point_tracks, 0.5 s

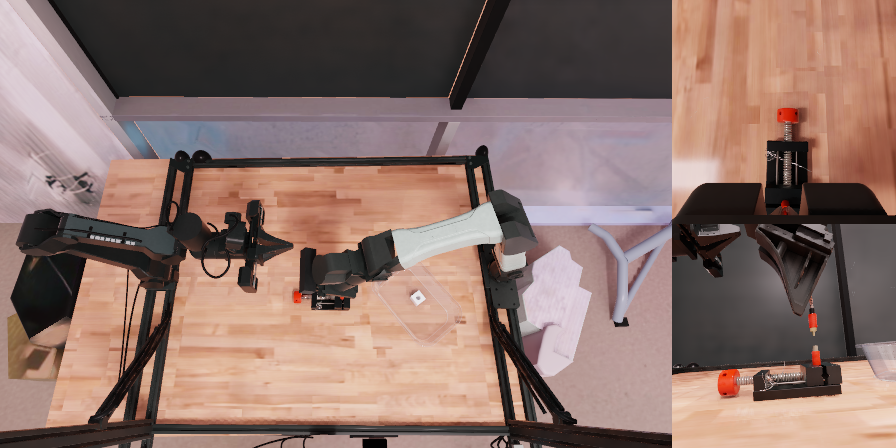R 2 158 980, -49 35 80, 0 -92 40, 3. Camera 1074, 2 -40 -92
0: (364.2, 277.8, 0.884)
1: (336.9, 294.7, 0.975)
2: (336.8, 285.4, 0.984)

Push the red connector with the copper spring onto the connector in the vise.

0: (364.2, 278.3, 0.886)
1: (337.8, 294.8, 0.979)
2: (337.8, 286.6, 0.987)
